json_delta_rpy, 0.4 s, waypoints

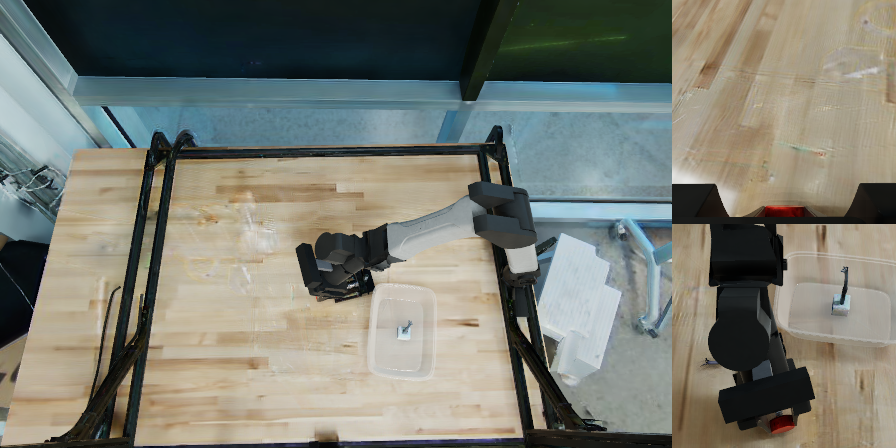R 477 39 28, 66 25 -71, 25 -96 -11, 31. Camera 446 319 1074, -1 -40 -92, -100 1 0

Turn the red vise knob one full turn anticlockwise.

{"arm": {"position": {"x": 1.4, "y": 5.2, "z": 2.8}, "rotation": {"roll": 24.2, "pitch": 5.8, "yaw": -0.1}, "grip": 0.24}}
